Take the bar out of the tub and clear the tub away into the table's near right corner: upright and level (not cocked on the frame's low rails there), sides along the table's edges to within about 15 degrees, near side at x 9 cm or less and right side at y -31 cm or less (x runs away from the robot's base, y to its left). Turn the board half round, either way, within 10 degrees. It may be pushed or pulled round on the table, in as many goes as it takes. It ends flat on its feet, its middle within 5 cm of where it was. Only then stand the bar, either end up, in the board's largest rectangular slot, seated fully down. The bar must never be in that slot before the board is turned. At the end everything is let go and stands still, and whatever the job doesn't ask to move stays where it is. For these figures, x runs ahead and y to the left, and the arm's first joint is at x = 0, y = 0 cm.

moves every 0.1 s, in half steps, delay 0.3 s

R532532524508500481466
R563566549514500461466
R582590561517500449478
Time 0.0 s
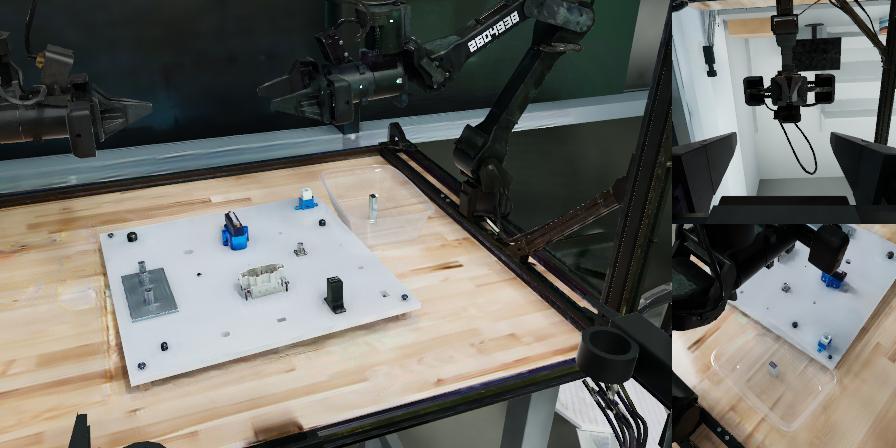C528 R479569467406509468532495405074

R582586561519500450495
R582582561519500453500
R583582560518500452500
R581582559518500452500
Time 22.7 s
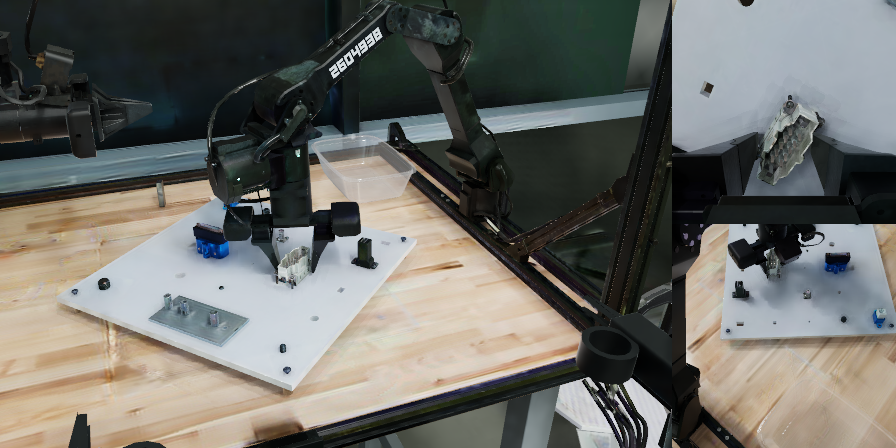C528 R489626445504600501401504488043

R501494524499460502490
R499494526499460502490
R498494528499458502490
R497494529499458502490
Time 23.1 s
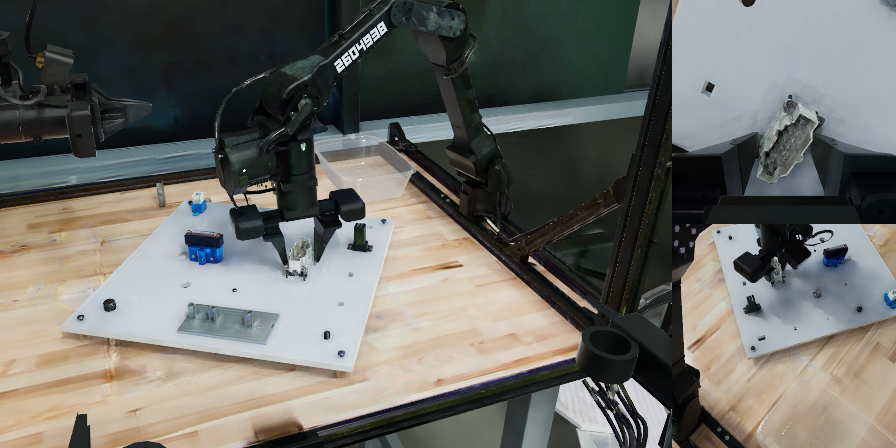C528 R490626450504600502408504461043

R494494527499458502490
R494494527501458503490
R492496526501458503490
R491494525499460502490
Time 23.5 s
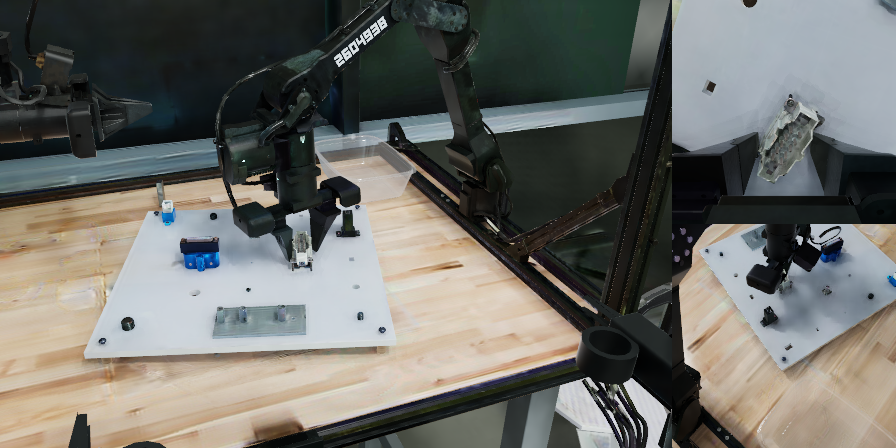C528 R490626455504600501420504439043

R488496526499460502490
R487496527499458502490
R486494524499458502490
R484494523502458501490
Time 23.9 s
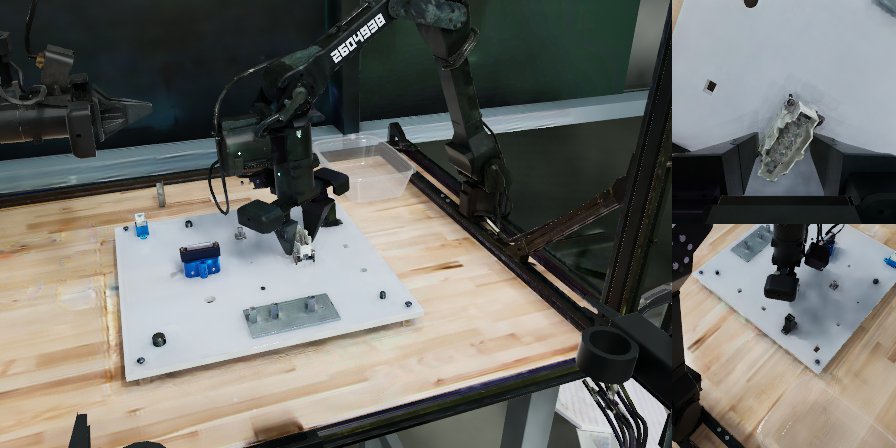C528 R488626461504600501443503418042

R482494519502458501490
R481494521499458502490
R479494520499460502490
R478494519501460503490
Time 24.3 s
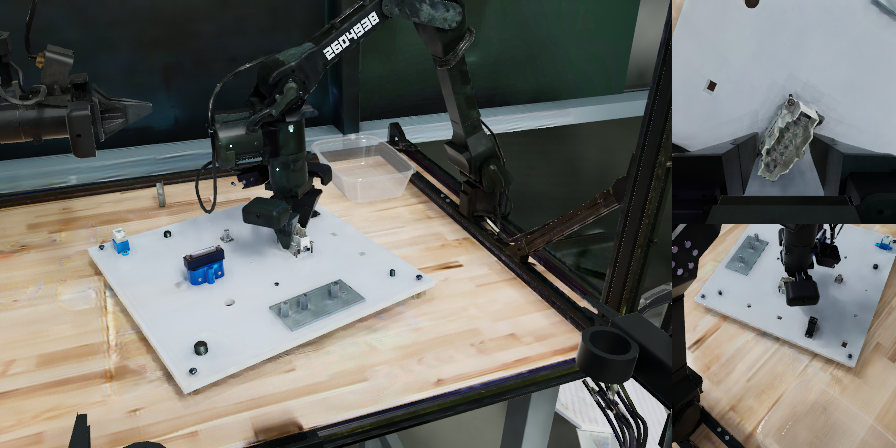C528 R485625465503600501465502406042

R476494518501460503490
R476494515499458502490
R475494512499458502490
R475494512502458501490
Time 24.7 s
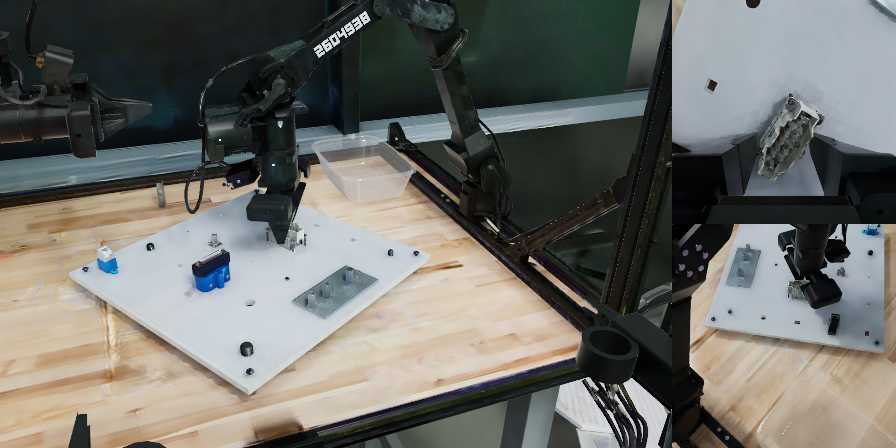C528 R481625469503600500495501400042

R473494511502458501490
R473492508501458503490
R471494507499458502490
R472494506500458500490
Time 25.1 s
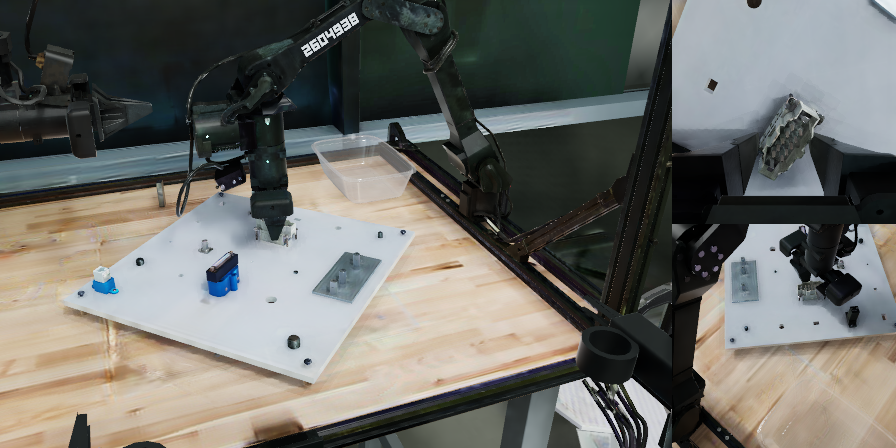C528 R476625471504600501523500403042

R472494503501458503490
R473492501501458503490
R472492498499460502490
R471494497499460502490
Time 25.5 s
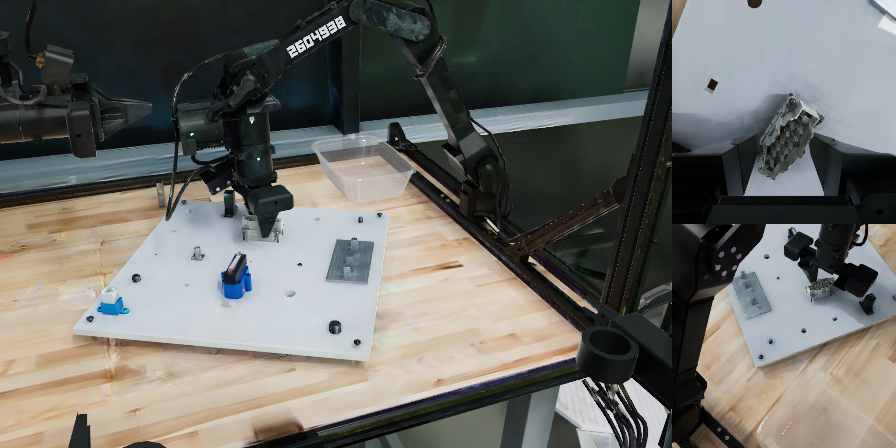C528 R471625472503600501550499413042

R472492496501460503490
R474494495502458501490
R476494493502462501490
R478494493499466502490
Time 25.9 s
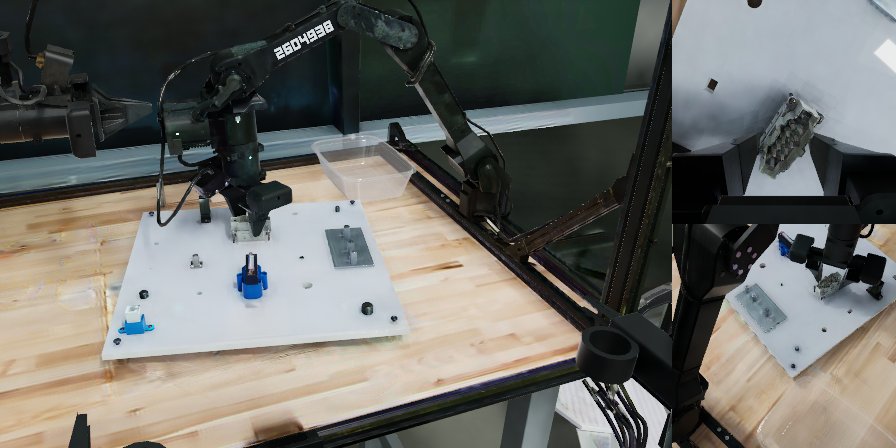C528 R466625471503600501571498430042

R486494496499480502490
R494496498500492500490
R498496499
R498494499
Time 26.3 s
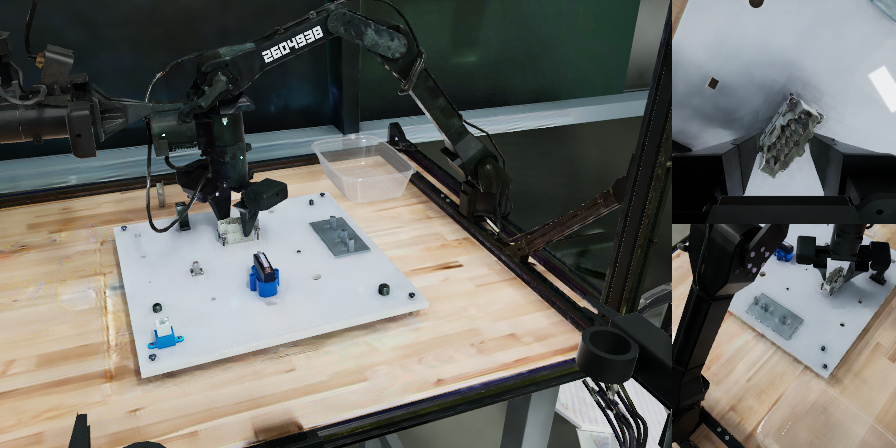C528 R463624470503600501583498445042

R498496499
R498496499
R498496499
R499496502
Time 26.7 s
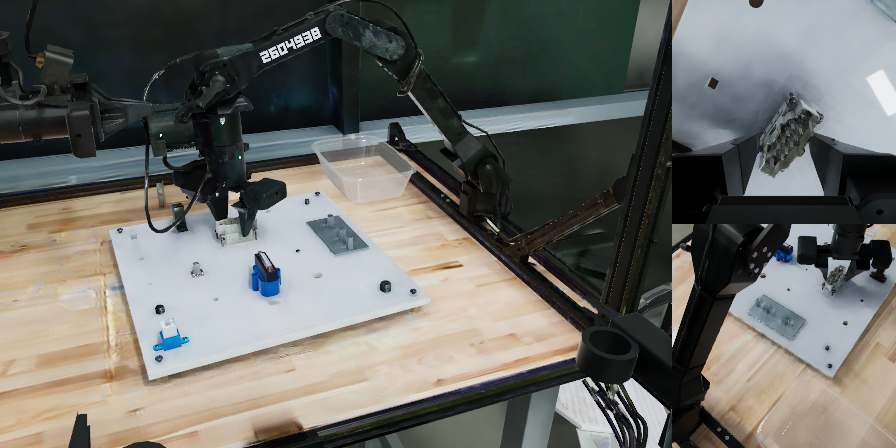C528 R462624470503600501583498445042

R499496502
R498494499
R498496499
R498496499
R498494499
R499494502501500503518
R497496501501500503518
R498496499499500502516
R497496501
R498498503
R498496503
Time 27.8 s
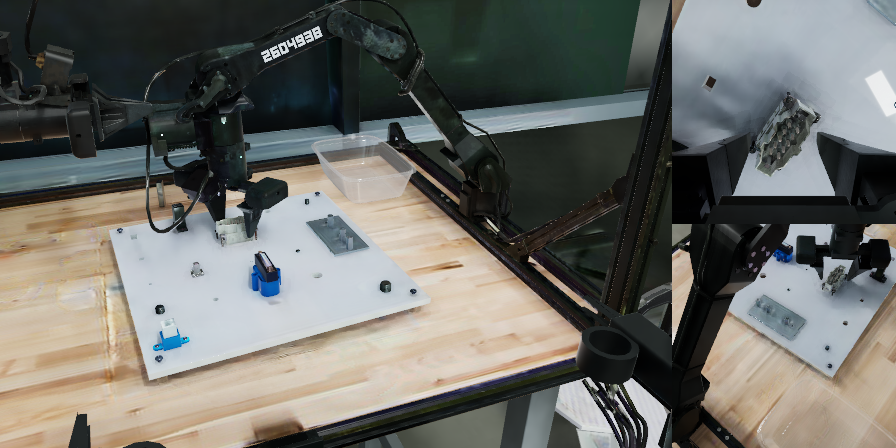C528 R463624469503600501584498446058

hold
R499472516496508509500
R498448532492516516500
R486440553484530521500
R478444569478542522500
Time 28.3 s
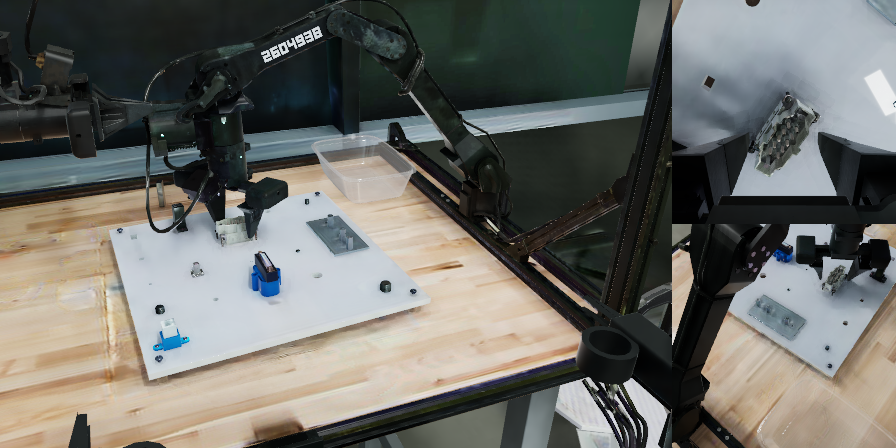C528 R463623470502600500583498445059

R463452581476550525500
R453458584476554525500
R436474589482554527500
R423482590487552527500
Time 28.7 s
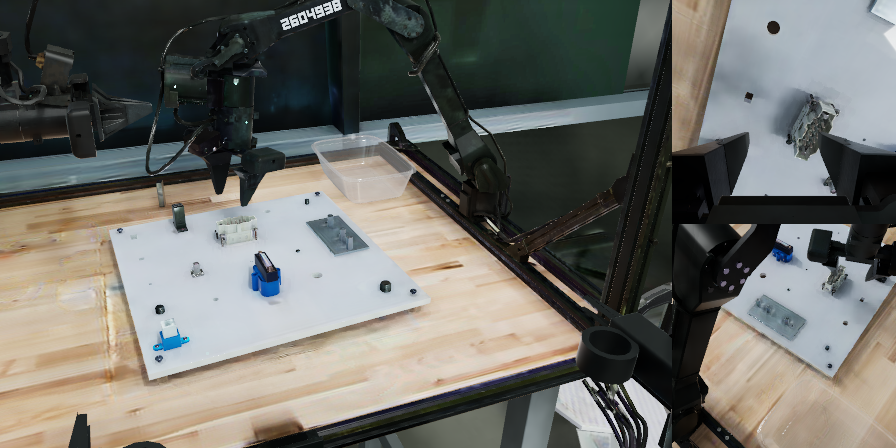C528 R459612483485598488566501425059

R413492591491552528500
R411494590493552529500
R417500582492544526500
R421504575493536524500
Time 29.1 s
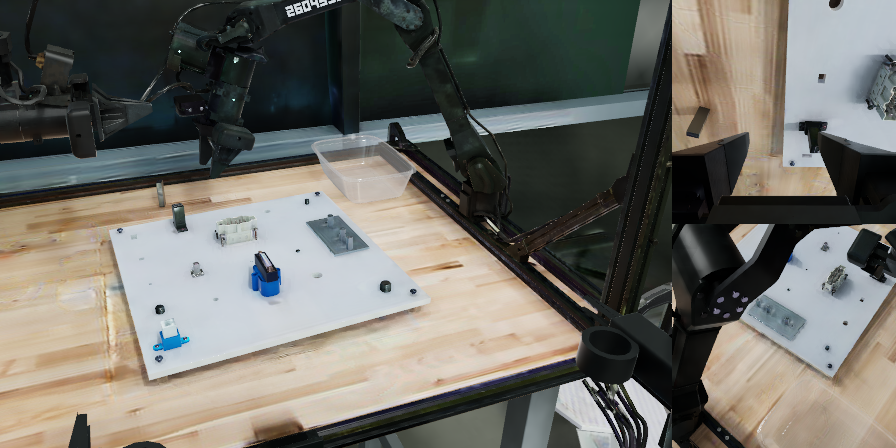C528 R444609500463592487534501406059

R435514555494524520500
R442520543496514517500
R468514522497506508500
R490500508
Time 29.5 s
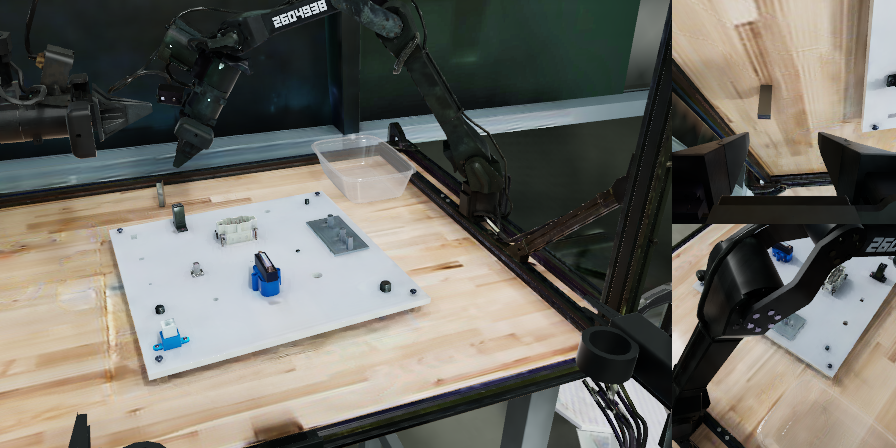C528 R427612515446584495508499400059

R498492503
R499494502
R499494504
R499496504
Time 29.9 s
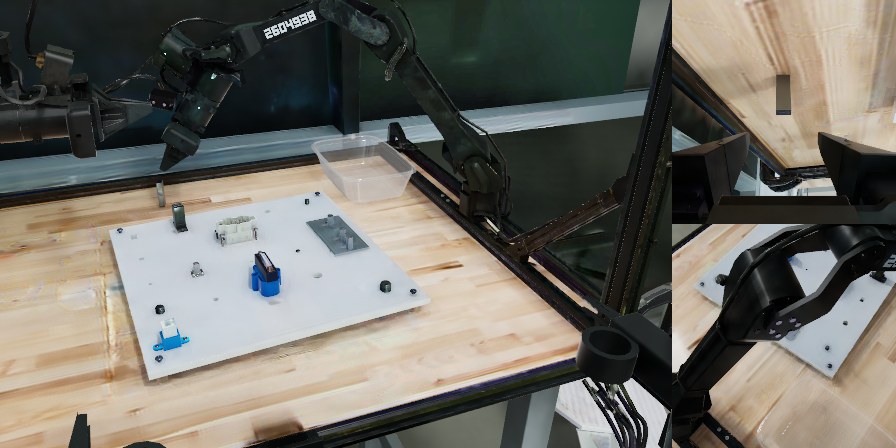C528 R425614516444583495507499400059

R499494504
R501496503
R499496504
R499496502
R499496504
R499496504
R499494504
R499494504
R499496504
R498496503
